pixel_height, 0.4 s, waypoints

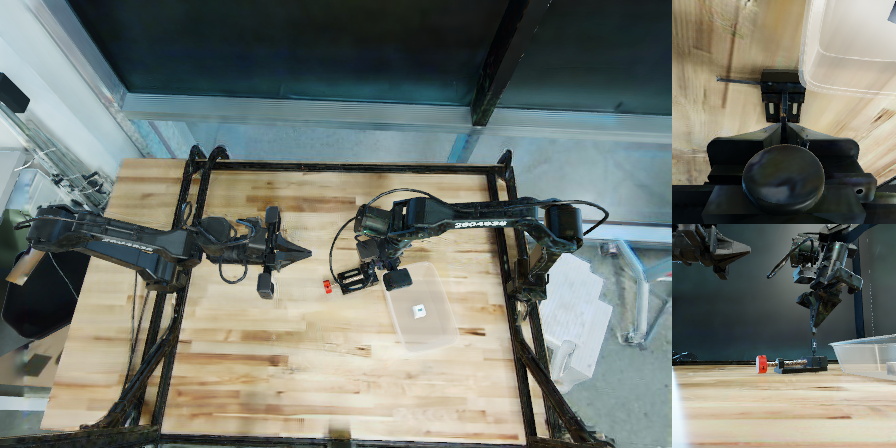R 86 917 317, -31 95 -9, 31 1 -95, 6. Camera 1027, -1 91 42, 100 1 0

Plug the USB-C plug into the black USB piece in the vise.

R374264104500500500494
